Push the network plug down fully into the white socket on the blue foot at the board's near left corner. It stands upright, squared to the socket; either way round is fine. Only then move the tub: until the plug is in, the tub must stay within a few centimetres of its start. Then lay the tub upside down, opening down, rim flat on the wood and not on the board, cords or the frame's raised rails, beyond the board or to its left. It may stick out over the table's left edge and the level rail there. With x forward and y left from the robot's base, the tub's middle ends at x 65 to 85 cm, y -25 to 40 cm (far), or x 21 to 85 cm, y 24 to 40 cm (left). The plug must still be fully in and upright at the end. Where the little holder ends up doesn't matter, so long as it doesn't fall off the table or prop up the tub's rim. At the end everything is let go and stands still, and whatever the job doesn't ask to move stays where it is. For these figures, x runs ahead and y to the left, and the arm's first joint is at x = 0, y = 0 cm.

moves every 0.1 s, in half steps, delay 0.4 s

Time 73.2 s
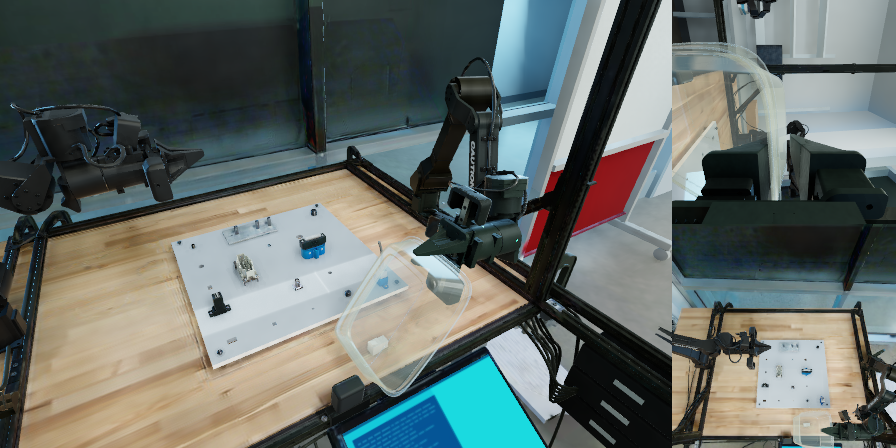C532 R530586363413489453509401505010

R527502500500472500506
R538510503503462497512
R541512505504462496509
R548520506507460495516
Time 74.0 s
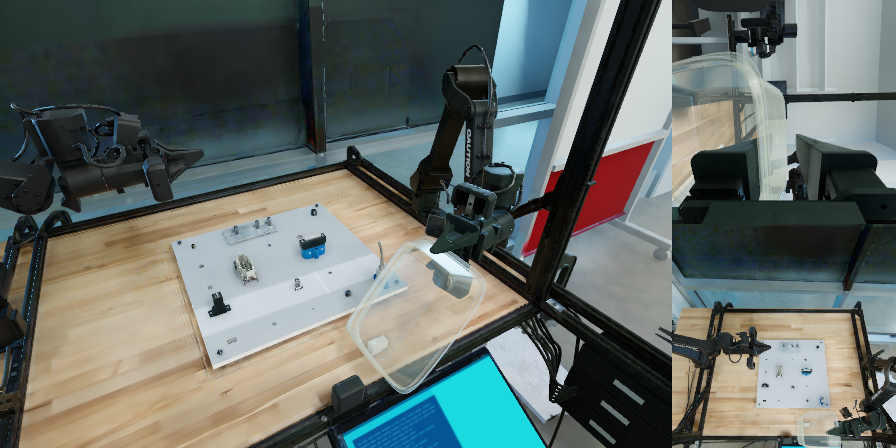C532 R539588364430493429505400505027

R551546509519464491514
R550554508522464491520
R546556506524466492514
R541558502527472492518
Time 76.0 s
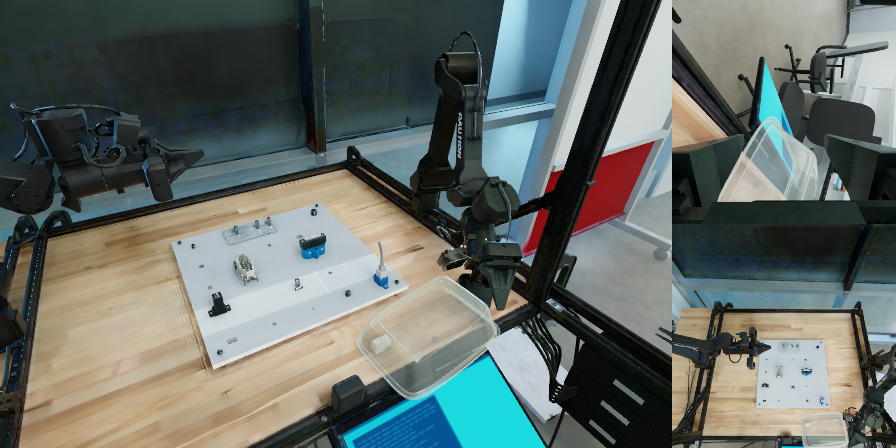C532 R570622370498550413499413450079

R480412522
R488442510
R496482504
R501502501
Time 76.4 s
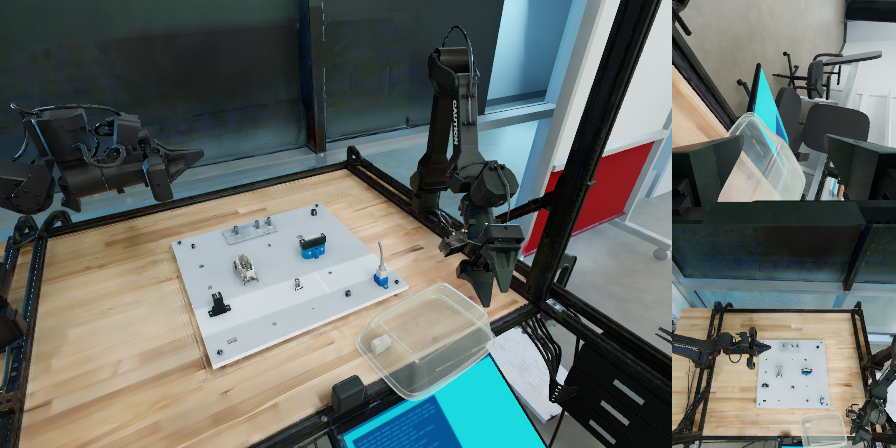C532 R570613375500550413500413450079

R501502501
hold
hold
hold
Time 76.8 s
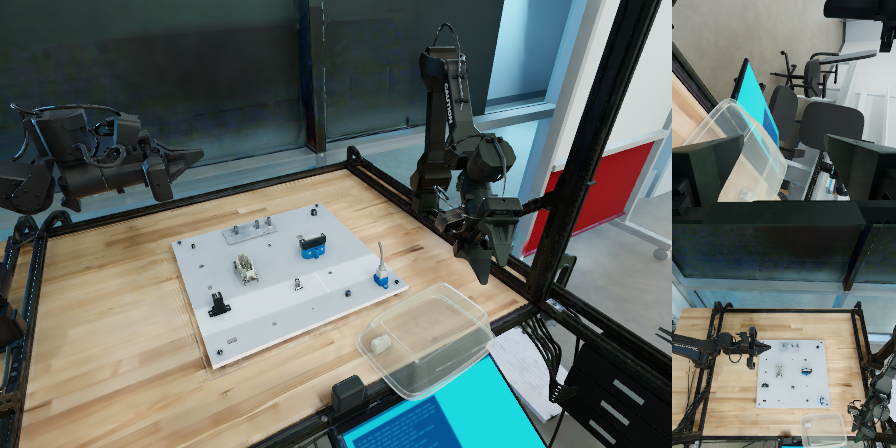C532 R568605376500550413500413450079

hold
hold
hold
hold
hold
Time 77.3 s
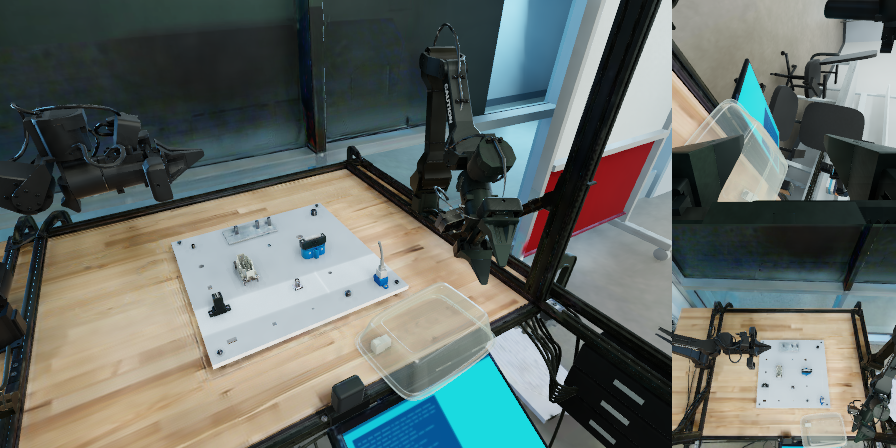C532 R568605376501550413501413450079

hold
hold
hold
hold
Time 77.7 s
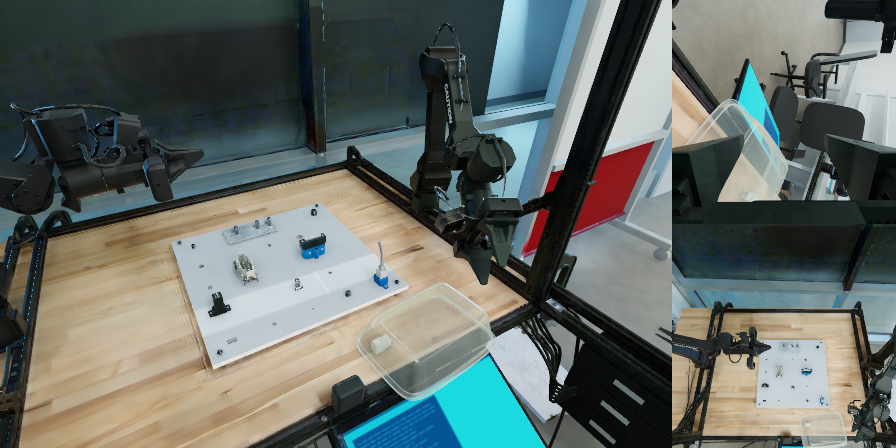C532 R568605376501550413501413450079

hold
hold
hold
hold
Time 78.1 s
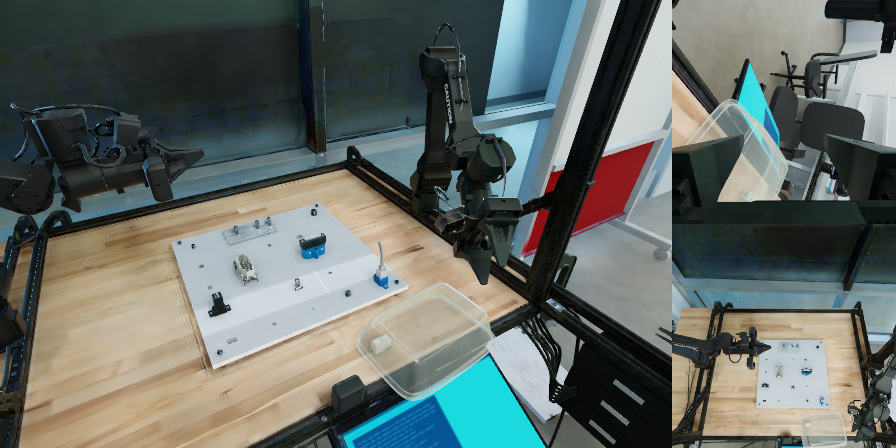C532 R568605376501550413501413450079

done
